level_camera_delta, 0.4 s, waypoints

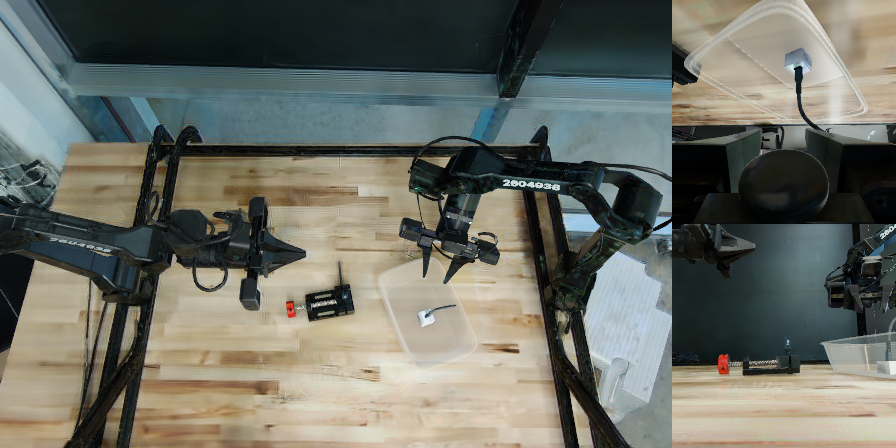R 186 899 302, -26 66 -70, 96 7 -28, 38. Camera 1029, -1 91 42, 100 1 0

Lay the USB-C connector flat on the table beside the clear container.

R501535488510473490498
